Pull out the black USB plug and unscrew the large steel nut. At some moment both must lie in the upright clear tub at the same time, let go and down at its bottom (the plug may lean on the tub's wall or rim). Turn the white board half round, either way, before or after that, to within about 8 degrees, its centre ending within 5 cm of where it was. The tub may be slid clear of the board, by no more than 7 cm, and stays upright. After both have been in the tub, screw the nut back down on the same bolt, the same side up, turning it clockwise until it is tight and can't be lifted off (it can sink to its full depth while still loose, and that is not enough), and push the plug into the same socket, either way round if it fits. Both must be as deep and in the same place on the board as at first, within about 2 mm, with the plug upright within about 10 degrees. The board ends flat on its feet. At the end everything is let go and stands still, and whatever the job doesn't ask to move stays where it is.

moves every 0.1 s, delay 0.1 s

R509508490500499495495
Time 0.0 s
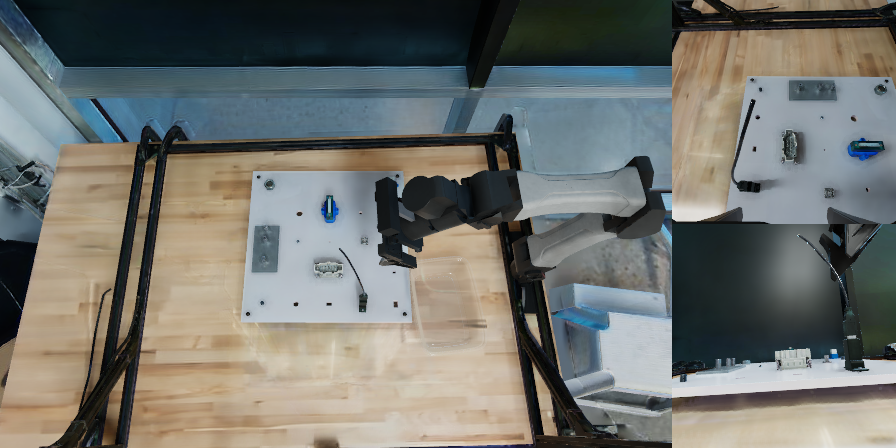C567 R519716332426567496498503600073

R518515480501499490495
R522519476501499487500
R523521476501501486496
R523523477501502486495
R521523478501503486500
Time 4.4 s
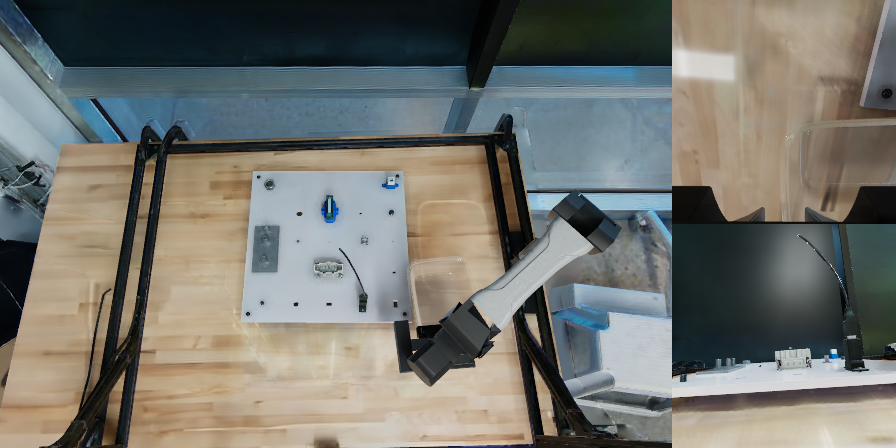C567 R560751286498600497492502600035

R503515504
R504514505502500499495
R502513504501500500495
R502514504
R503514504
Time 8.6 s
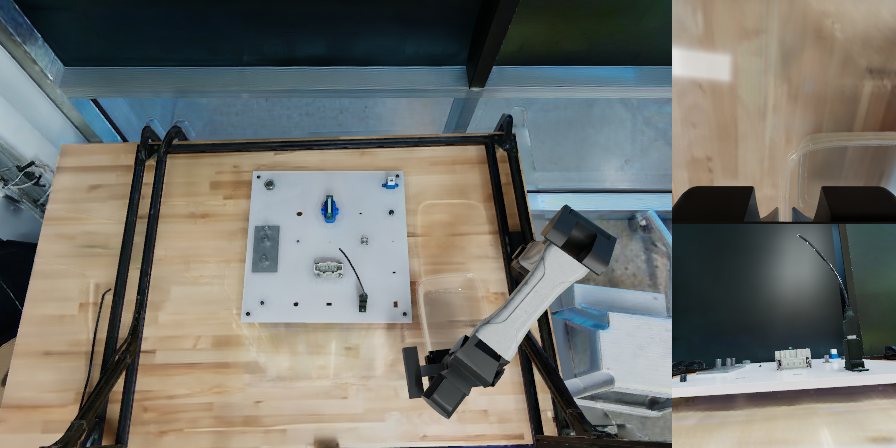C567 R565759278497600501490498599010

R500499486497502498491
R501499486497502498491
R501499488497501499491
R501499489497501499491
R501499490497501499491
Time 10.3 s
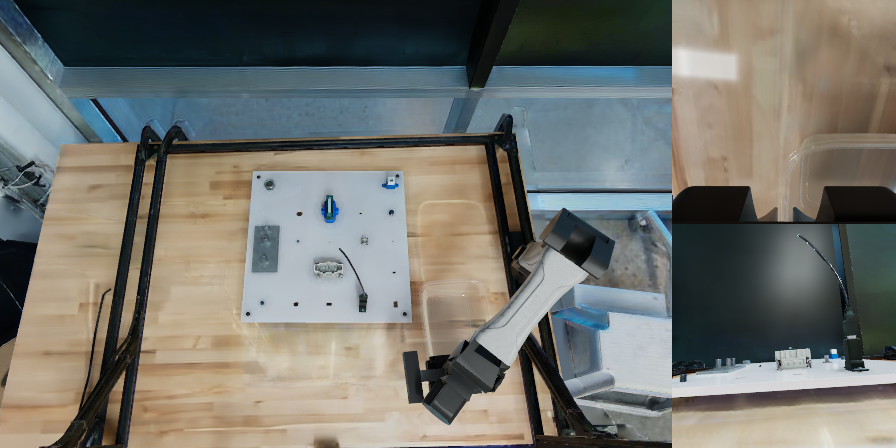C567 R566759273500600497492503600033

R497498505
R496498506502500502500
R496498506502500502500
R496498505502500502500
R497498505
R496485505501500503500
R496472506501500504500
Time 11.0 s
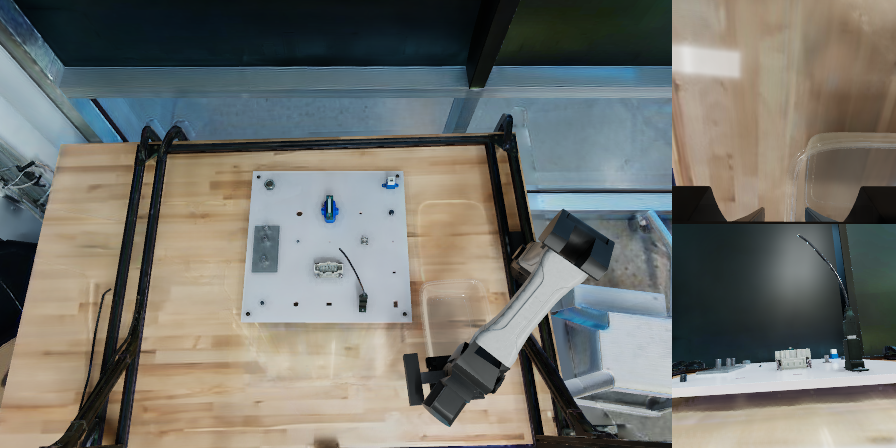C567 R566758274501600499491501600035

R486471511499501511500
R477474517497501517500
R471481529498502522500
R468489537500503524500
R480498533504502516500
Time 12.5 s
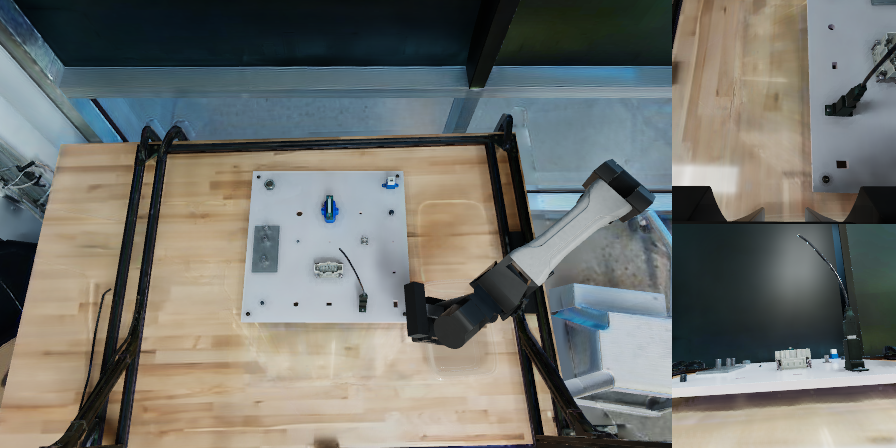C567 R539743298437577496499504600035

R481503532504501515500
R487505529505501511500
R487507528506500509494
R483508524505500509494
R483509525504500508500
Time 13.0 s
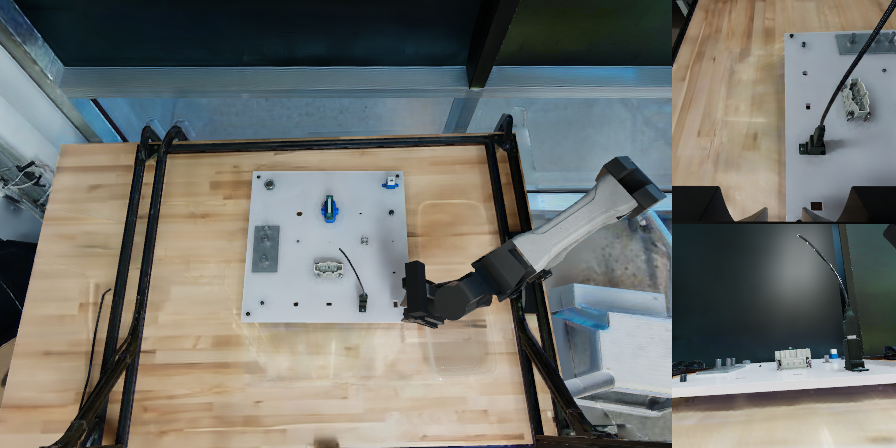C567 R528741306422562498501505600026

R488511521504499506500
R491512516504498503500
R494513511503497501500
R496514508503498500500
R498518507503498499500
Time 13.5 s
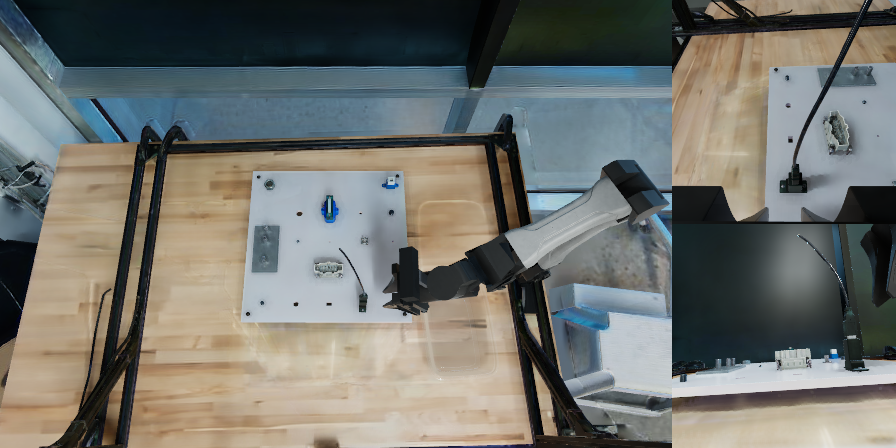C567 R521740312415553501503503600028

R499519507502498498500
R499518508502498498500
R499517507502498498500
R500517505502498498500
R503517504502498497500
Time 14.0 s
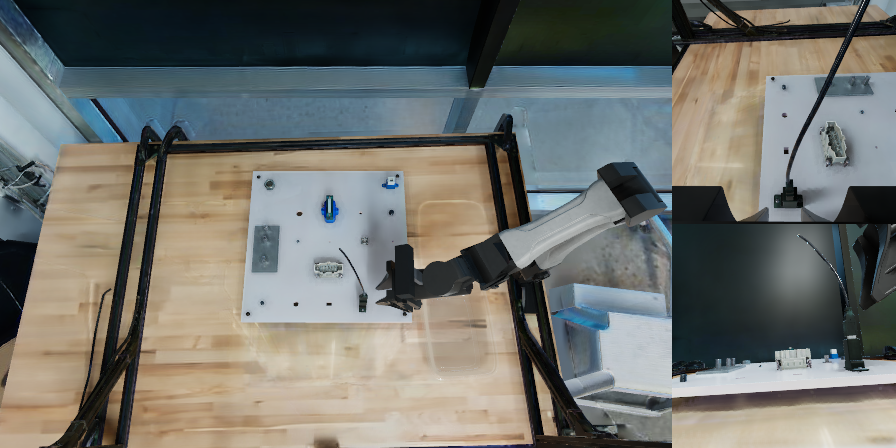C567 R518740313413550501503502600028

R505517503501498496500
R506517503501498496500
R506516503501498497500
R506516503501498497500
R506516503501498496500
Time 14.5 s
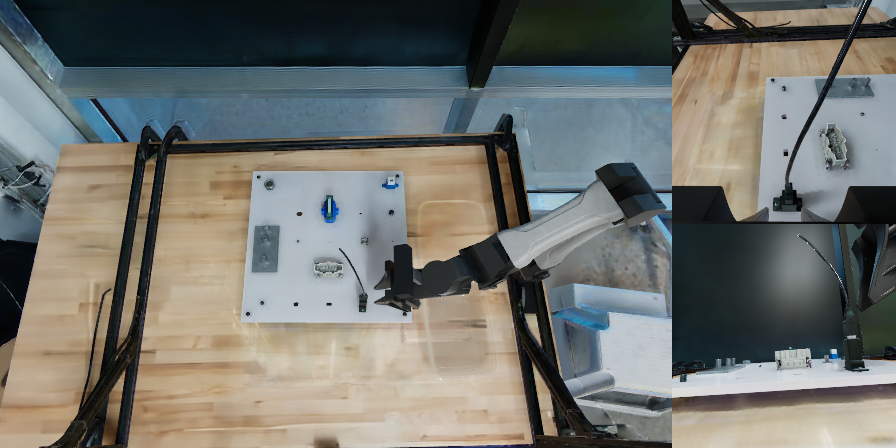C567 R518741313413550501502502600028

R505512502501499497500
R502507500
R501504500
hold
hold
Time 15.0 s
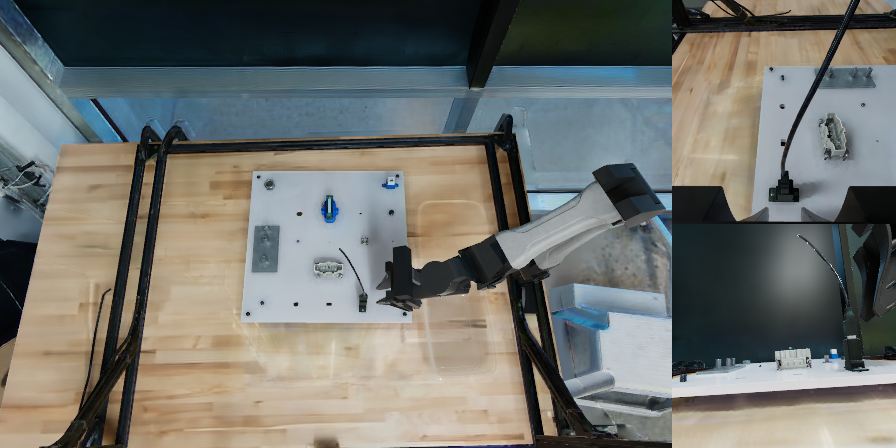C567 R519744314415552501501501600028

hold
hold
R495502501
R489505501
R487507501500500499496
R487504501
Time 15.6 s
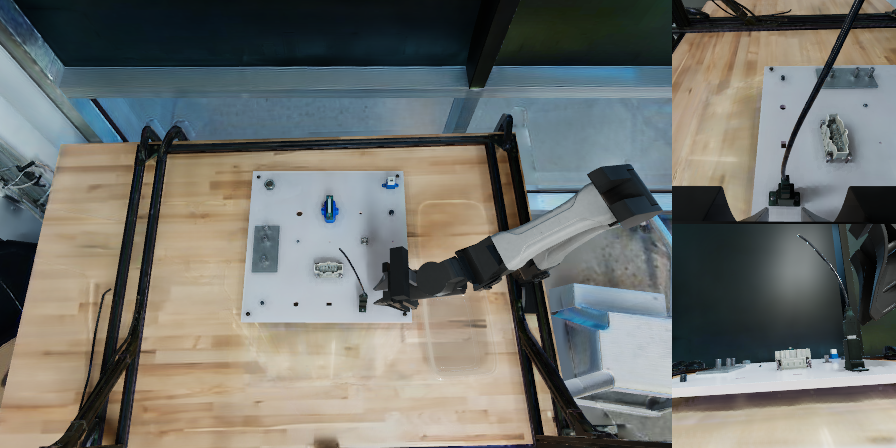C567 R517747315415553501502501600027

R486499499
R488493498
R487491498499500503500
R485489498499500504500
R484490498499500504500
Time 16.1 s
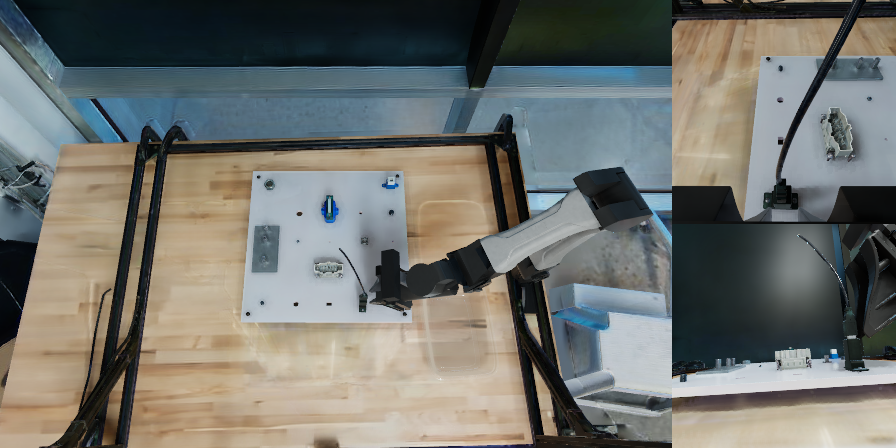C567 R515751315416555501502500600023

R483489498499500503500
R485487498499500504500
R486485497499500504500
R489485497499500504500
R490486498499500504500
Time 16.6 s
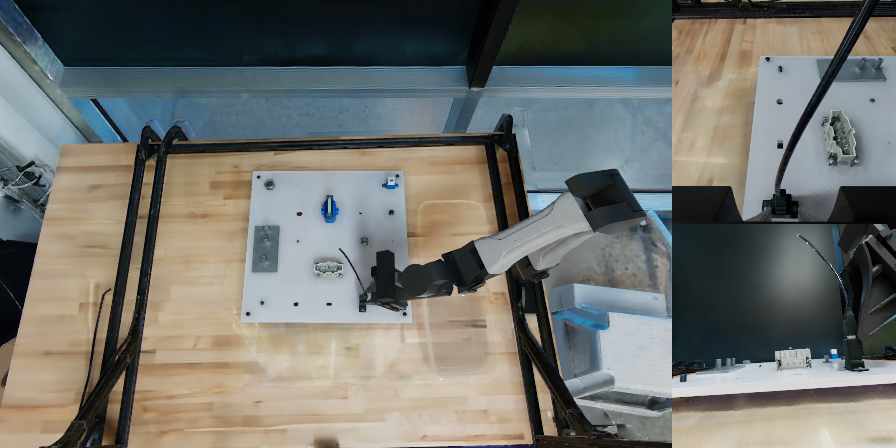C567 R514752315417555501502500600023

R490485498499500504500
R490486498499500504500
R491488498499500503500
R495492499
R498497500
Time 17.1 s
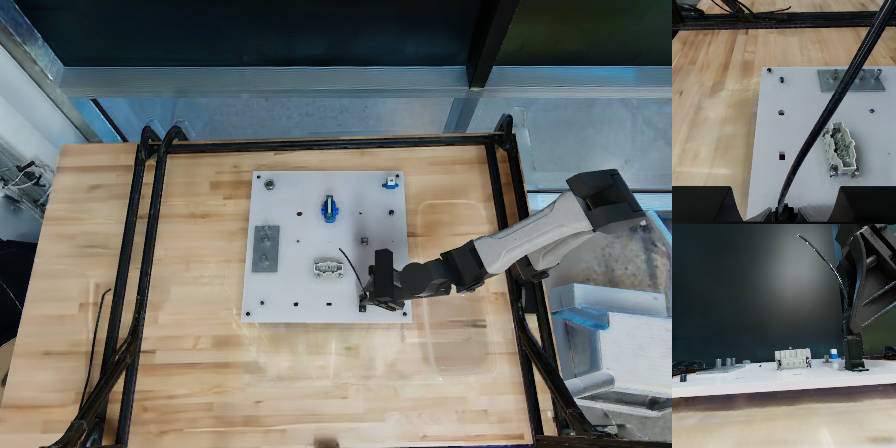C567 R511748315415552501502501600023

hold
hold
hold
R501501500500500500477
R500500500500500500477
R501501500500500500490
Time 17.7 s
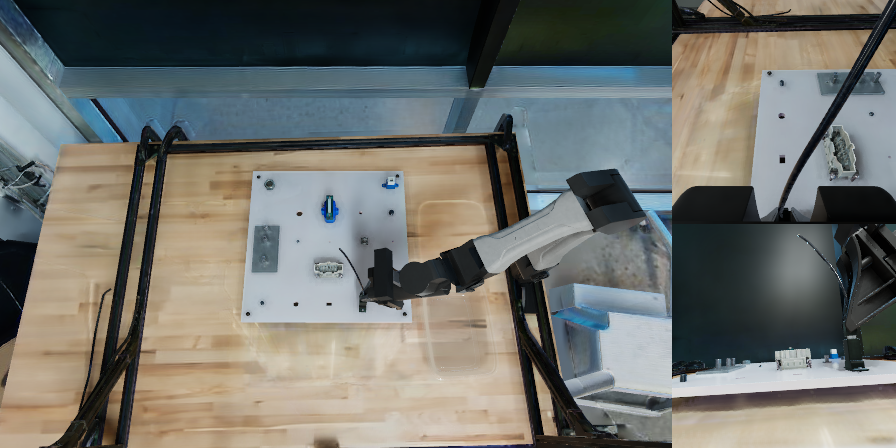C567 R511748314415552501501501600008

R501501500500501500495
R501501500500501500495
R501501500500501500495
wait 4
R500495500
R499490500
R499486501
R498481501
R497481500
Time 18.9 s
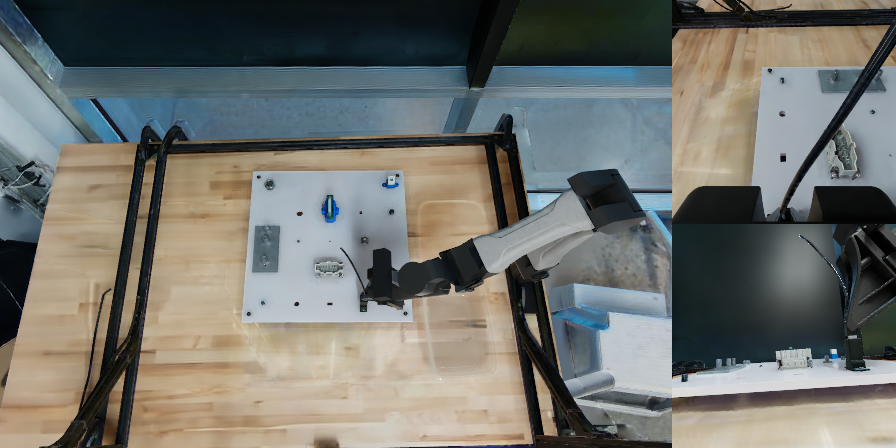C567 R511748315416555501502500600006

R496481500500500504495
R495482500499500504495
R495482500499500504495
R495482498499500505495
R495482498499500505495
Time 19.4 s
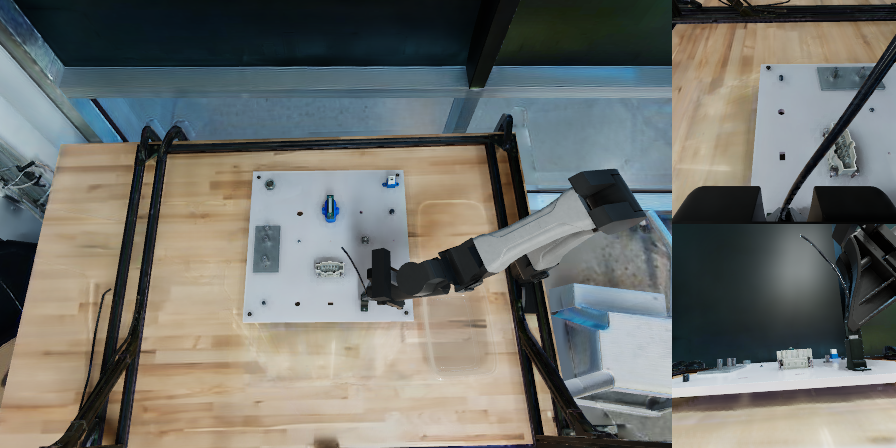C567 R512748315417556501502500600006

R495482499499500505495
R495482499499500505495
R495483499499500505495
R494483498499500505495
R493484498499500505495
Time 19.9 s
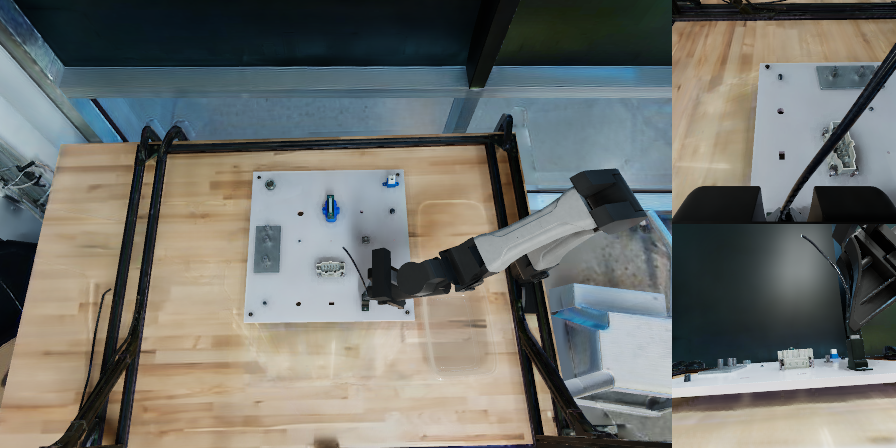C567 R512748315418557502502500600006

R493484499499500505495
R493484499499500505495
R493485498499500505495
R493486498499500505495
R495490499499500504495
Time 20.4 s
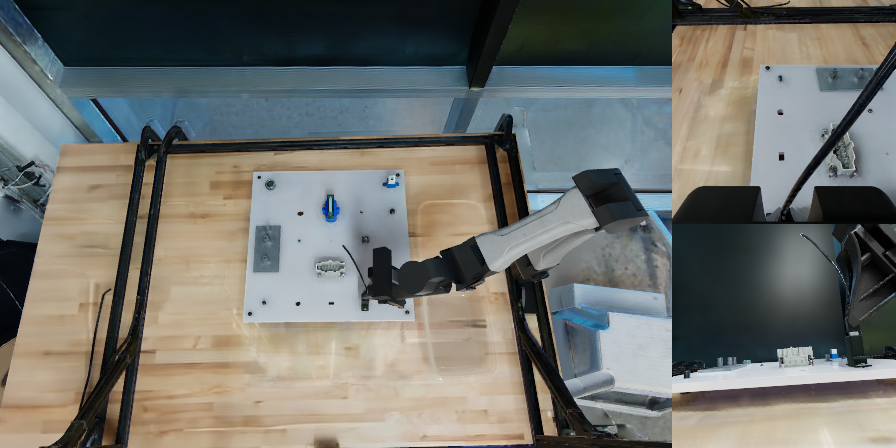C567 R512746315417556502502500600006

R496494499
R497496499
R498497500
R499498500
R499498500
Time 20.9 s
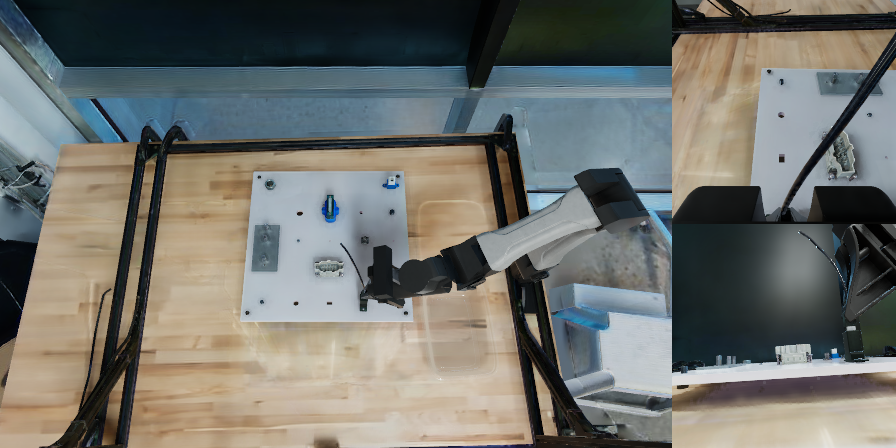C567 R511745315416554501502501600006

hold
hold
hold
hold
hold
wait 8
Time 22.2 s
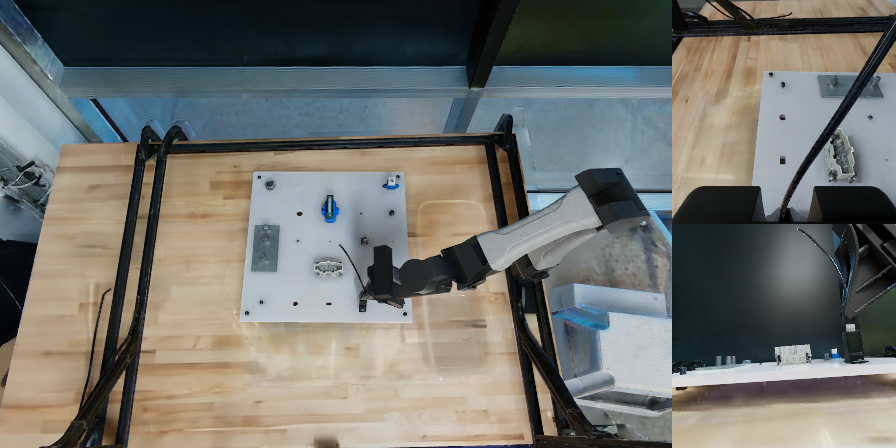C567 R510743314415552500501502600006

R501504501
R515540502503499487495
R520563501504498480495
R518557501503498483495
R515543500502498487495
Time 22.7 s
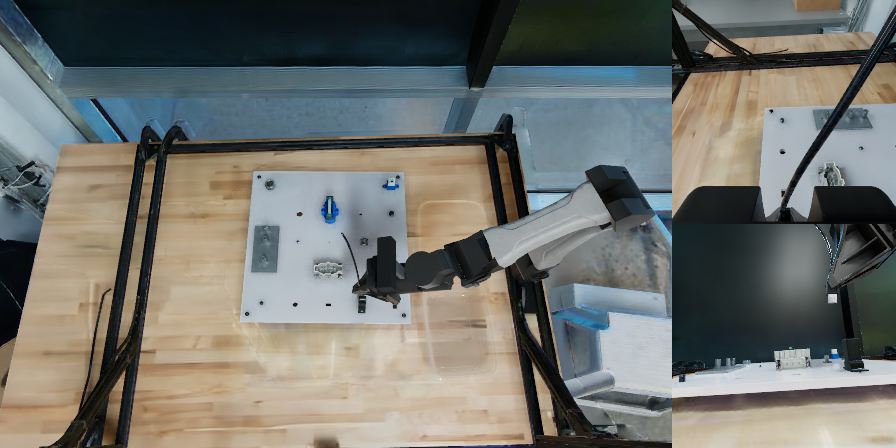C567 R508738315412547503504501600006

R509523498500498493495
R504509497499498497495
R502504498
R502503499
R501502499
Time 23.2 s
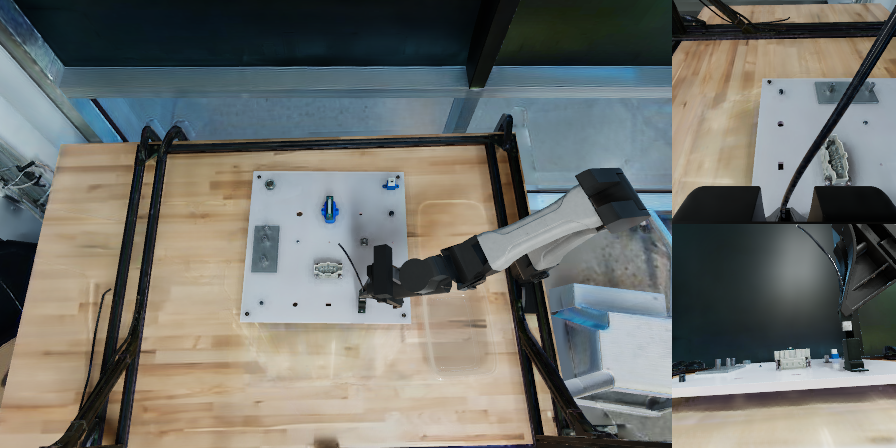C567 R510743315415552501502500600006

hold
hold
hold
R508497497503494497495
R516493495507488494495
R519485492509482494495
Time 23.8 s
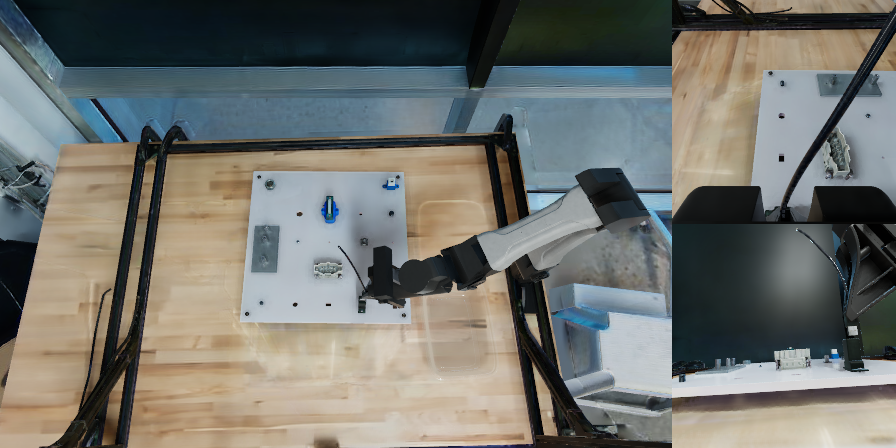C567 R514745315418557500499498600006

R519481488510478494494
R513471484509476498494
R511465482508475500494
R512468482508475500494
R515472483508475500494
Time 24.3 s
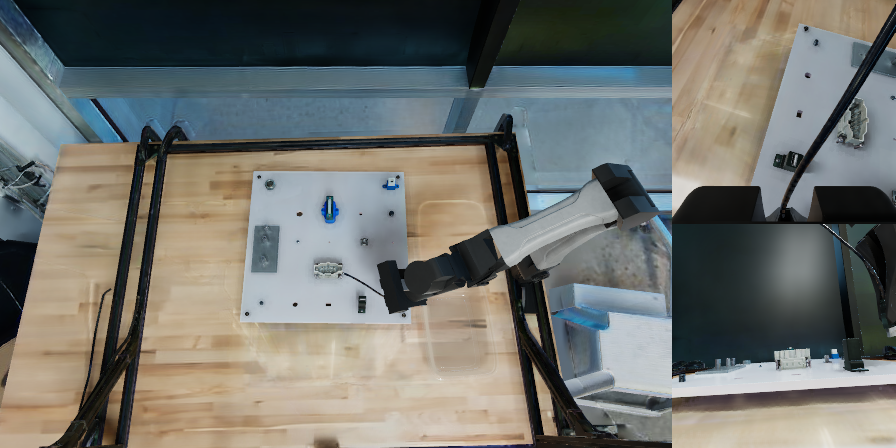C567 R526746312432573489472488595006

R516476483509475499495
R517478483509475499494
R516478483508476500495
R517479484508476500494
R517480484507476499494
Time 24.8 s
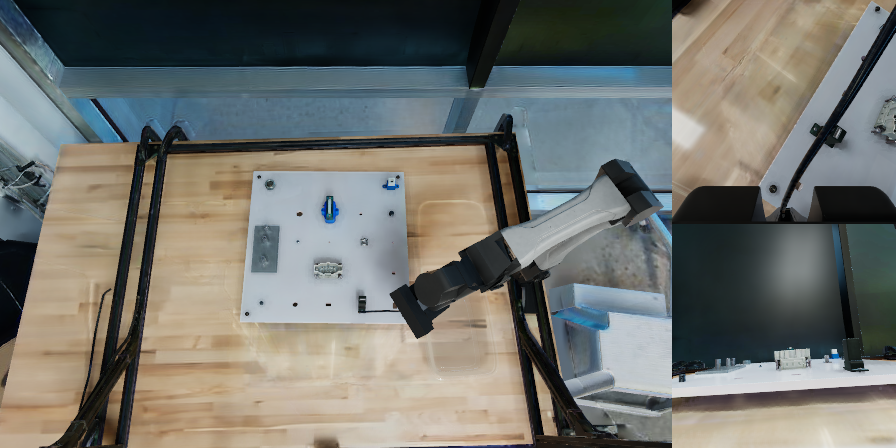C567 R538746308449584482443483581006

R516480484507476499494
R516481484507476499495
R517483484507476499494
R517484484507476498494
R517486484507477498494
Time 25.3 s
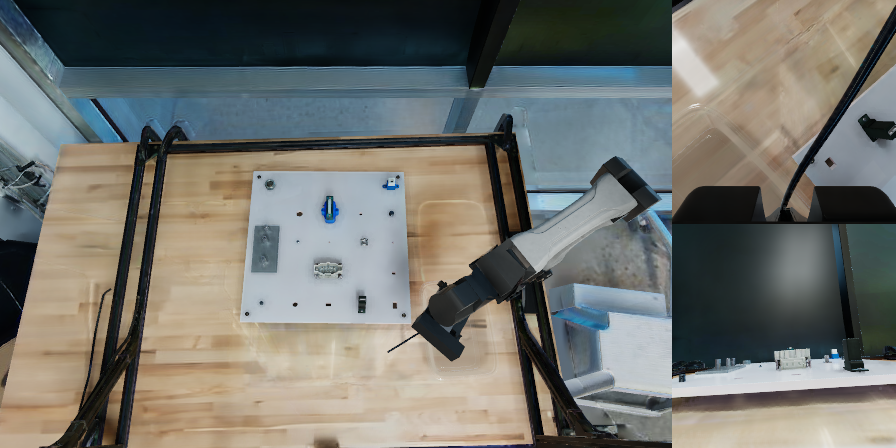C567 R551746304466592480420483558006

R517488483506477497495
R518490484507477496494
R516495485507477495494
R513499484506477495495
R510508486506477495495
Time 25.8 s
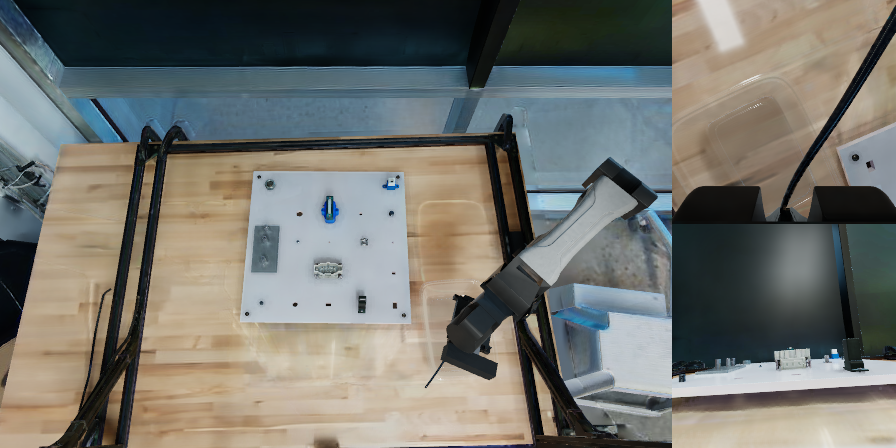C567 R562747301484598486406489532006

R508515487507477495494
R504523490507478495494
R502528493506481495494
R501528496505483495494
R500517497503487497495
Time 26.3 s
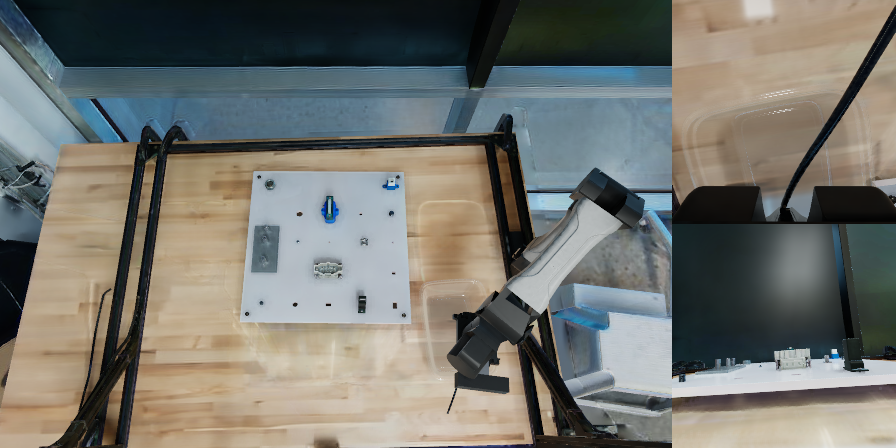C567 R565757298496600494400497508006

R499514496501490499494
R497513495500491500494
R498514496501492499495
R499512497501493499494
R498510496500493500495
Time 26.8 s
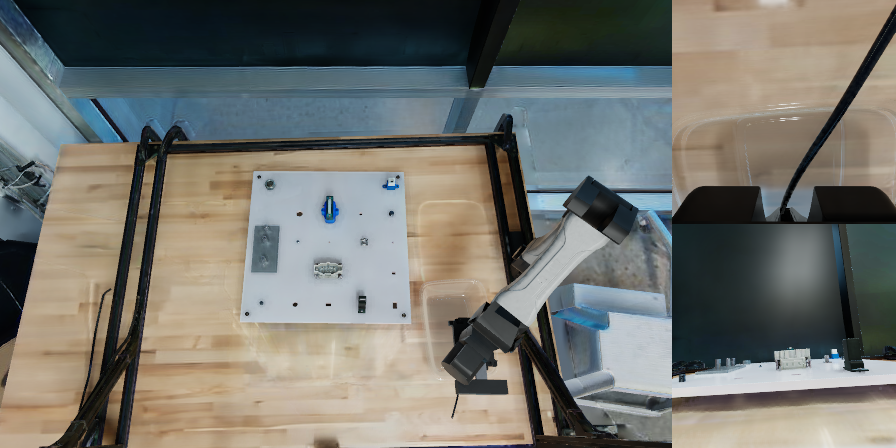C567 R566763298500600497400500501006

R498506496500494500494
R498506496500495500494
R498507496499496501495
R498508496499496501495
R499507497499497501494
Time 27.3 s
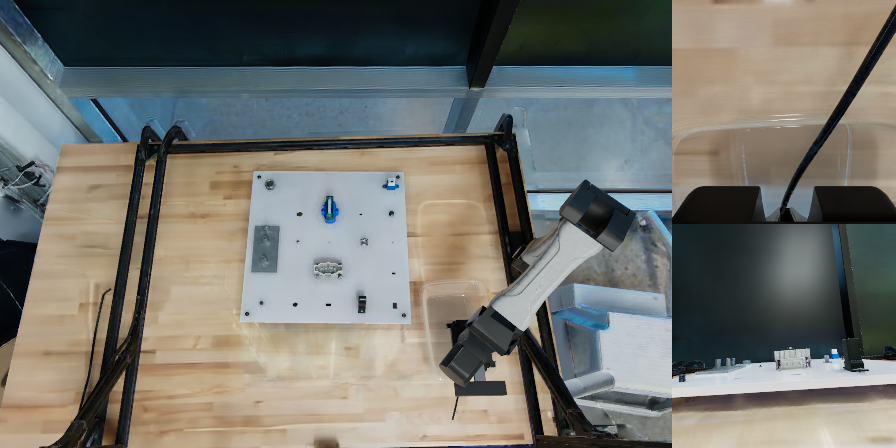C567 R565766298501600497400501498006

R498504496499497501494
R498502496499497501494
R498502496499497501494
R498502496499497501494
R498502496499497501494
R498502496499497501495
R498502497
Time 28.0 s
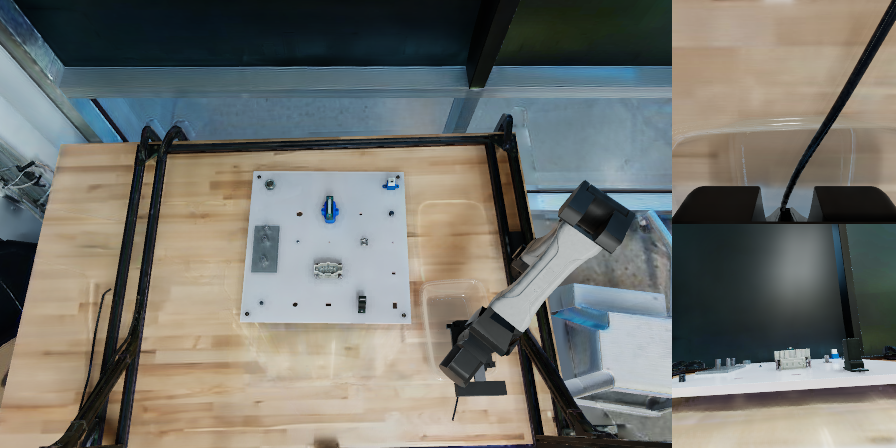C567 R565766298501600497400501497006

R499502497
R499502498
R499502498
R499502498
R499502498
R499502498
R499502498
R499502498
R499502498
R499502498
R499502498500498500514
R499502498500498500506
R499502498
R502498501500500500493
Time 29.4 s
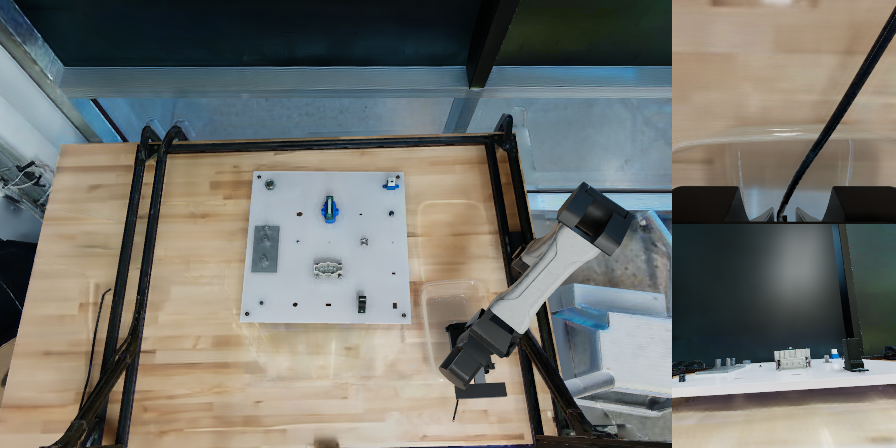C567 R565768297500600497400500495007

R501497501
R501497501
R500497501
R500497501
R500497500500501500511
R500497500500501500511
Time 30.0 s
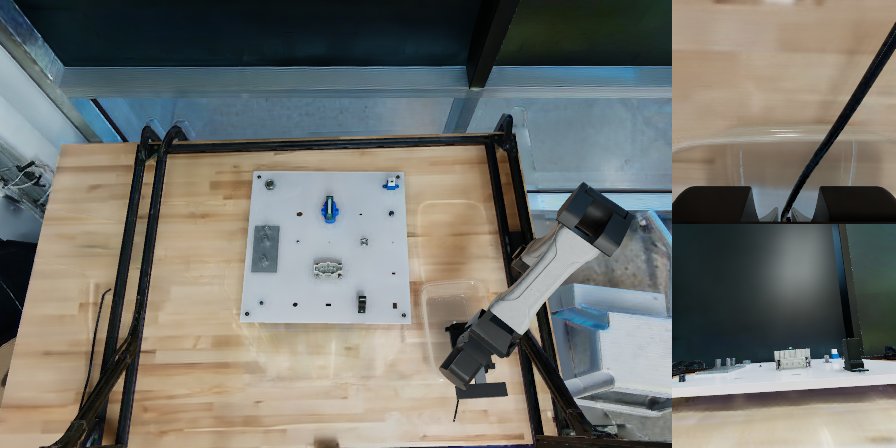C567 R565768297500600497400500495016

R499497499499501501506
R498498498
R499498499
hold
hold
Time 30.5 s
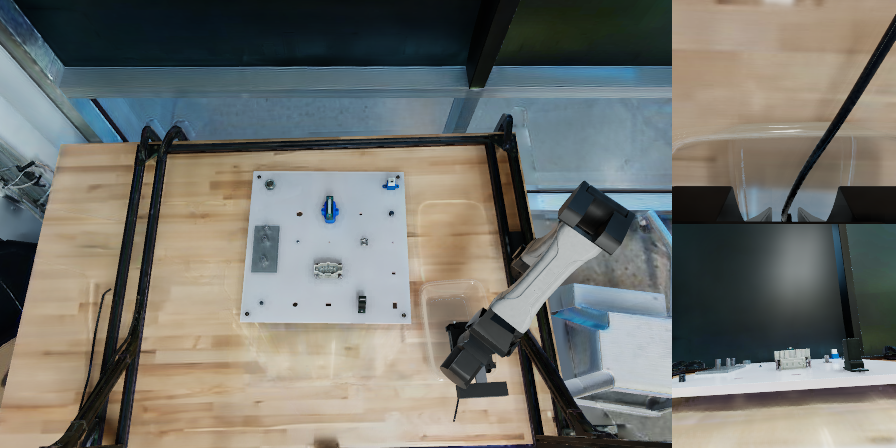C567 R565767297500600496400500495022

R500500500500500500510
R500500500500500500510
R499500500500500500505
hold
hold
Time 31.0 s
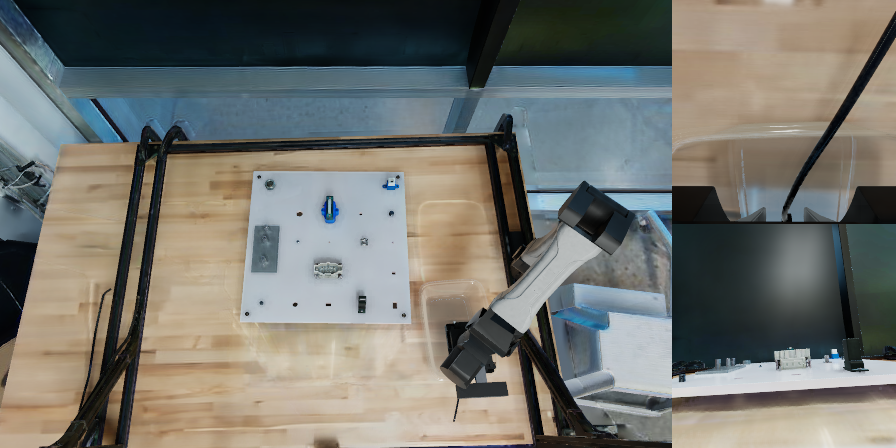C567 R565767297500600496400500495031

hold
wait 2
R500477501500500500505
R501455501500500500505
R490444498496501502508
R478445495493501505505
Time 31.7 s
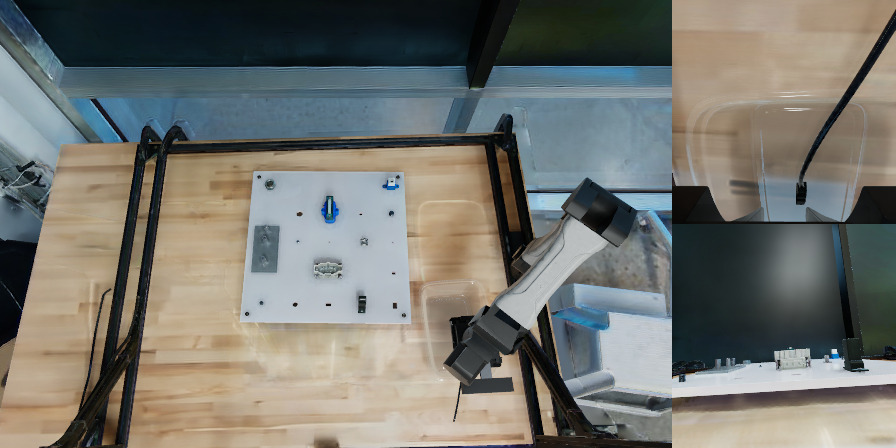C567 R567756300503600499400503495037

R469465504492501504510
R462481511492500502507
R463490513493498501500
R461494513492496501506
R460499513492495500506
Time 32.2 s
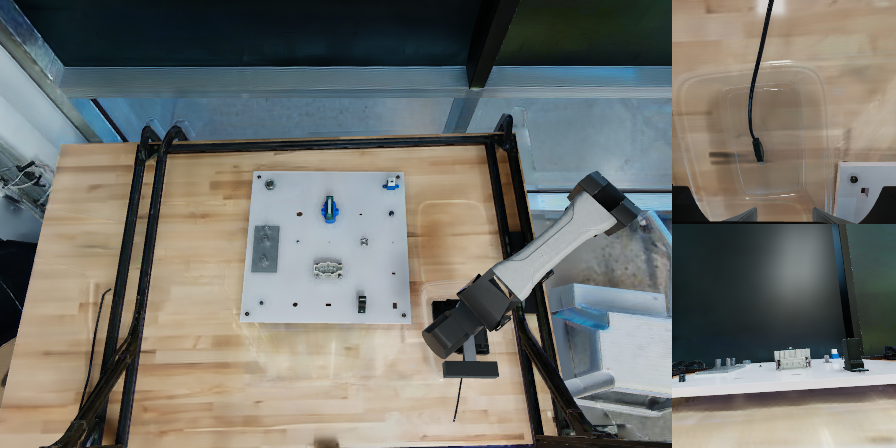C567 R554746304499599489400499501049

R458501514492495499500
R455501513492495500506
R454501512491495501506
R455501513491495501500
R455501514491495501506
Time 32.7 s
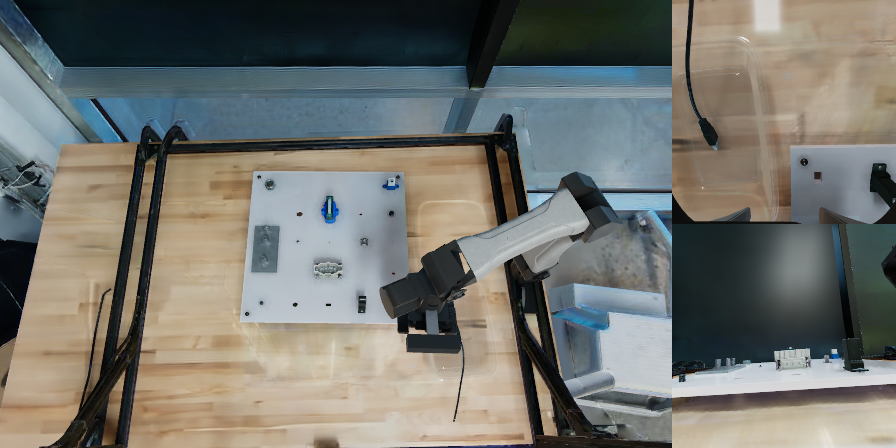C567 R538746312500598480400500503059

R455502514491496501506
R456502515491496500500
R457503515491496500506
R456503515491496501506
R456504515491496501500
